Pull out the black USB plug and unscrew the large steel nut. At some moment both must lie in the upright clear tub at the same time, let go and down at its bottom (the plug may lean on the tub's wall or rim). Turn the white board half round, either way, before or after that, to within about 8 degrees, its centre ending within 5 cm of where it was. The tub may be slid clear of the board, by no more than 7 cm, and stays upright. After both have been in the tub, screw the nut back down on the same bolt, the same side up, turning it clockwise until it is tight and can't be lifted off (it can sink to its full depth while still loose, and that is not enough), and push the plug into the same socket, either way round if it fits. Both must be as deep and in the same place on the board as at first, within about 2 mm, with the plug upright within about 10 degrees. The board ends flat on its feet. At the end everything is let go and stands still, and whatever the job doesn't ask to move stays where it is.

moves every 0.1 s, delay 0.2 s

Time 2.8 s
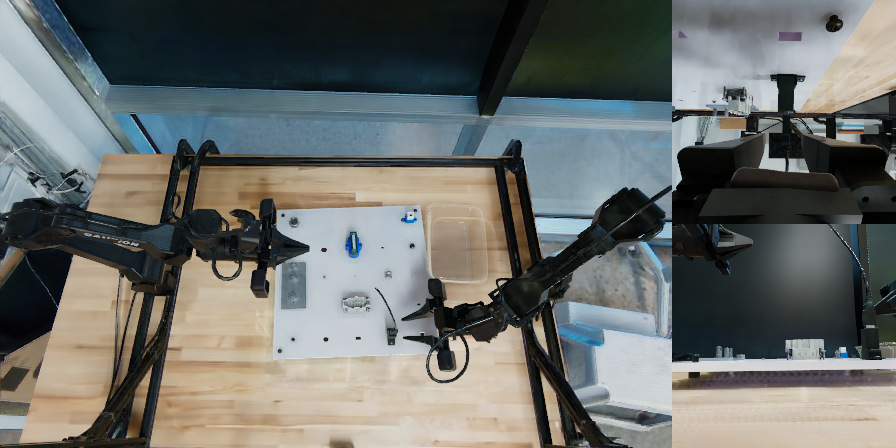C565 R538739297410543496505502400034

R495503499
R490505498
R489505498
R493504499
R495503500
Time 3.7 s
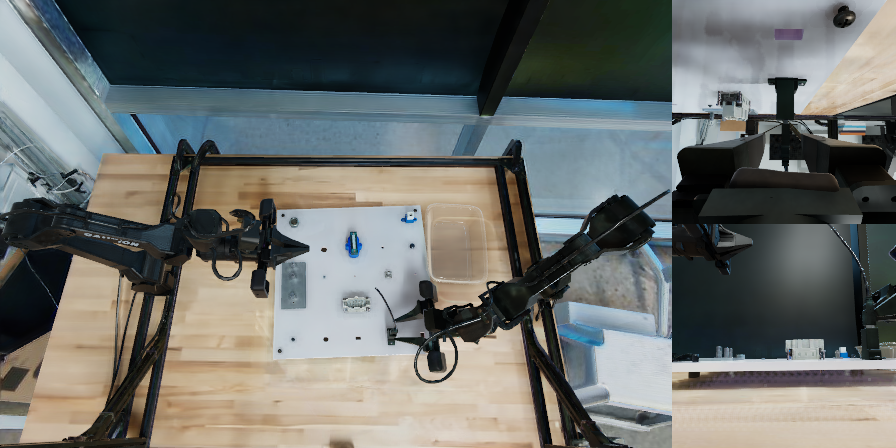C565 R533742297410543496505501400034

R495503499
R496501499
R498501500500500500465
R499500500500500500465
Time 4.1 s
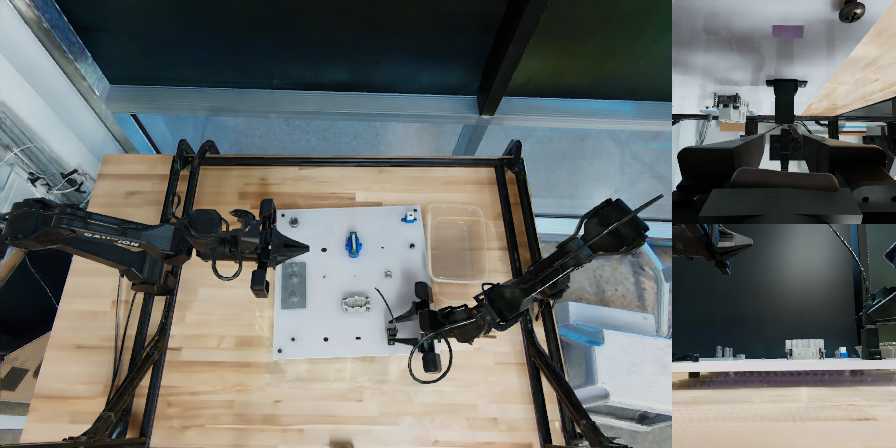C565 R531743296410543496505501400034

R500501500500500499478
R500500500500500500493
R500500500500500500493
R501501500500500500493
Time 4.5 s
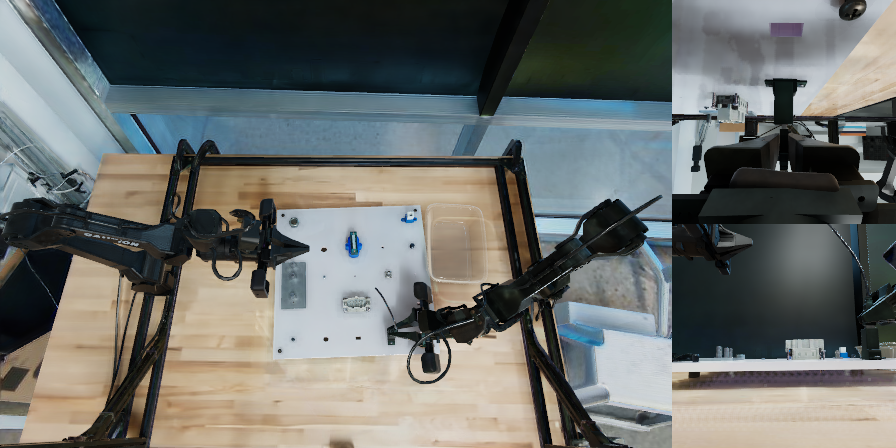C565 R531743296410543496505501400007

hold
hold
hold
hold
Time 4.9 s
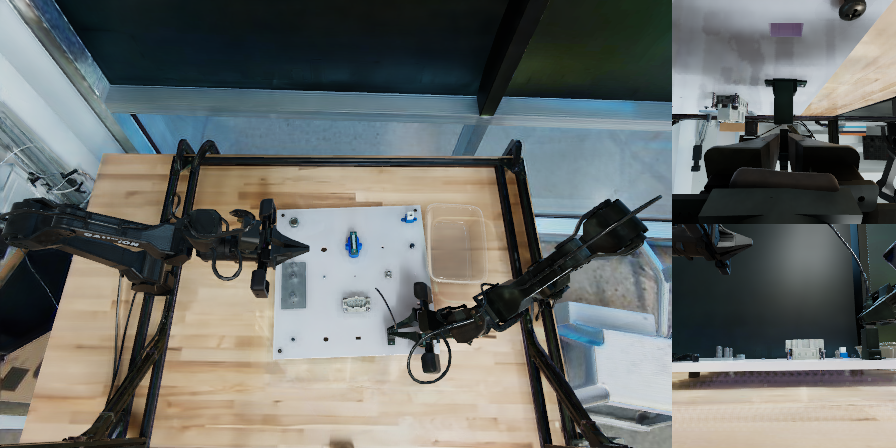C565 R531743296410543496505501400007

R500499500
R500498500
R499497500
R499496500
R499496500
R499497499
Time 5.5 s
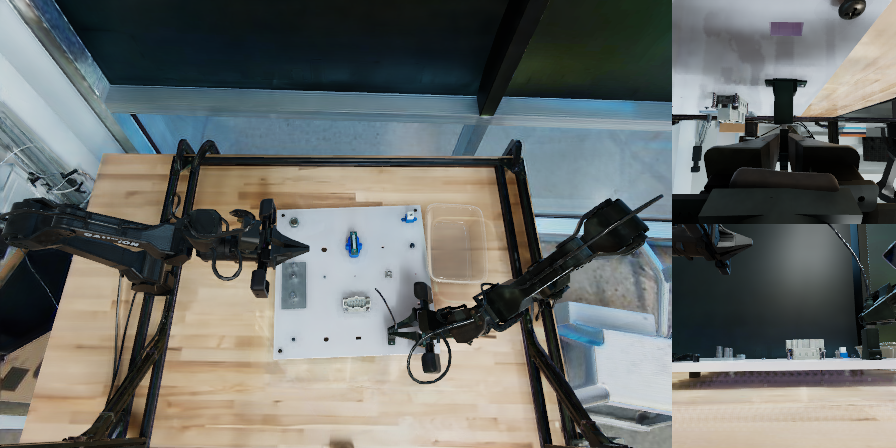C565 R531743296410544496505501400007

R499496499
R499496500
R498496500
R498495500
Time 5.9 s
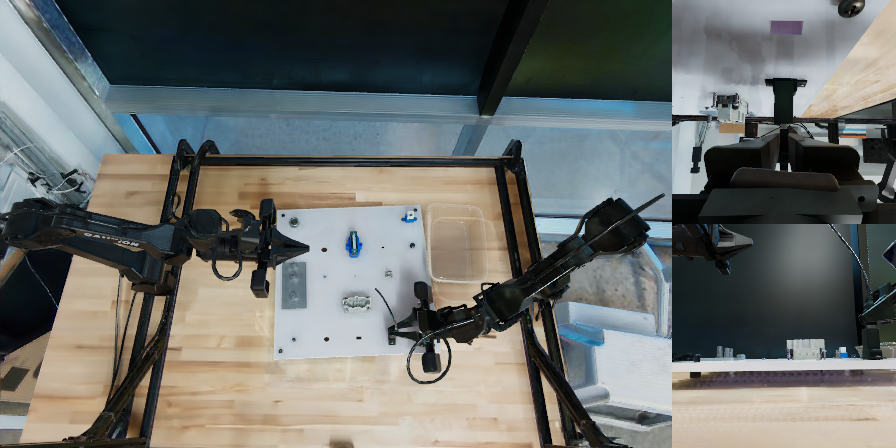C565 R531743296411544496505502400007

R498495499
R498495499
R498495499
R499495500
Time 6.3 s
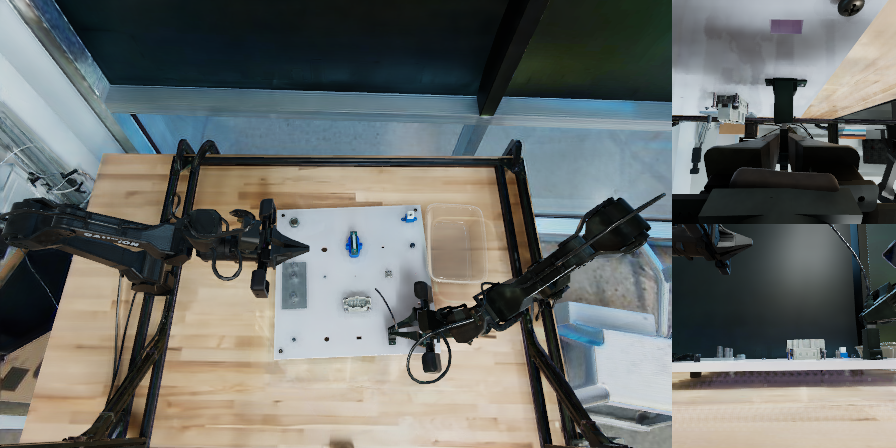C565 R531743296411545496505502400007

R498495500
R498495499
R498494499
R498494499
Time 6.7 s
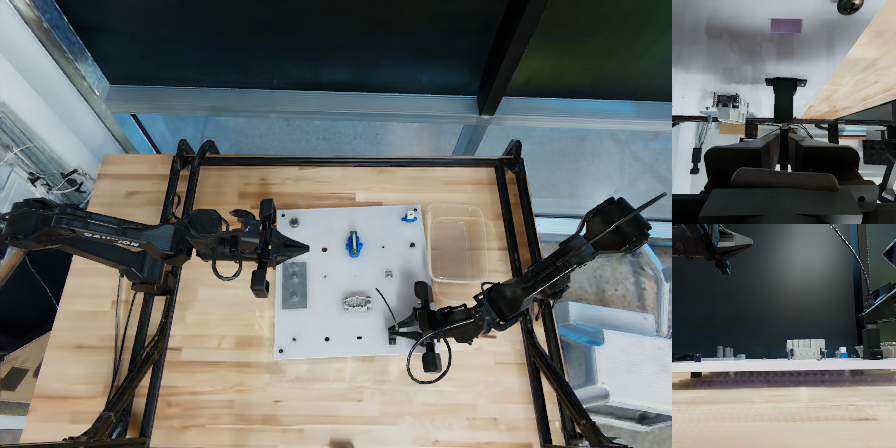C565 R532743297411545496505502400007

R498494499
R498494499
R498494499
R498493499
